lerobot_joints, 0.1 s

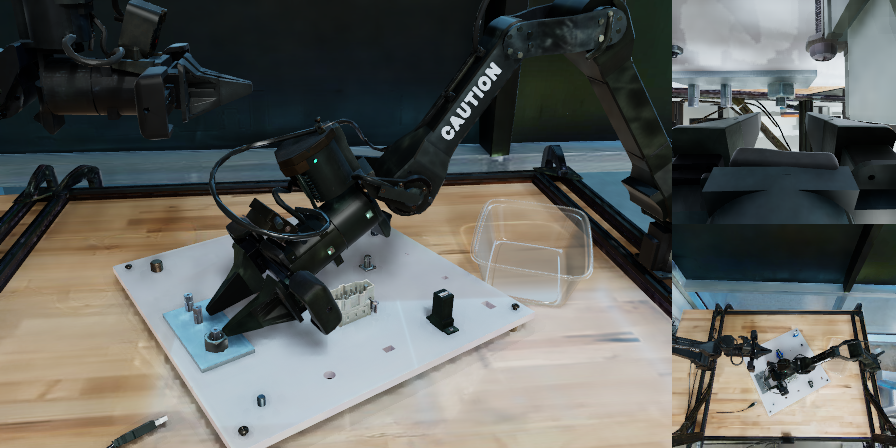R joints 5 126 73 27 -19 -10, 568 107 67, 80 40 -44, -44 90 1, 40. Camera 512 630 428, -10 -89 -44, -99 11 0
{"j1.pos": 5.1, "j2.pos": 126.3, "j3.pos": 72.7, "j4.pos": 26.8, "j5.pos": -18.8, "j6.pos": -9.9, "grip.pos": 50}

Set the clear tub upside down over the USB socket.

{"j1.pos": 6.2, "j2.pos": 117.0, "j3.pos": 68.6, "j4.pos": 17.6, "j5.pos": -14.2, "j6.pos": -8.4, "grip.pos": 50}
